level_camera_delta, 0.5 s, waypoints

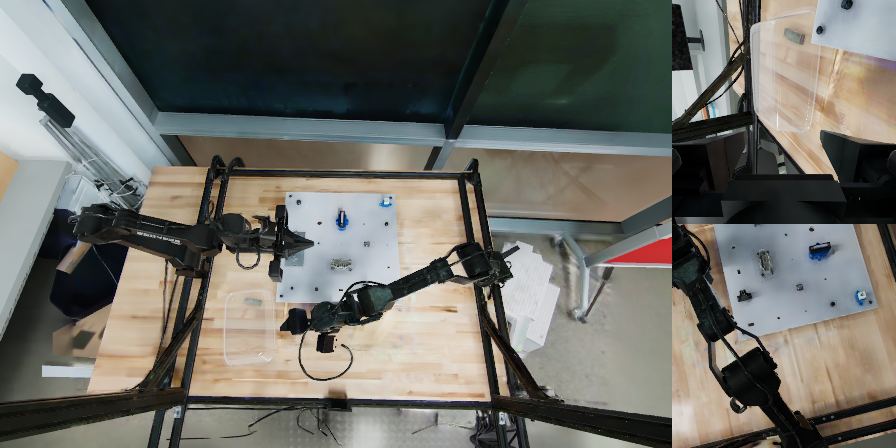R -108 914 107, -82 55 -15, 54 84 9, 79. Camera 1023, 1 91 41, 100 -1 0

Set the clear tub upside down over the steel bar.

R522475491499500503501
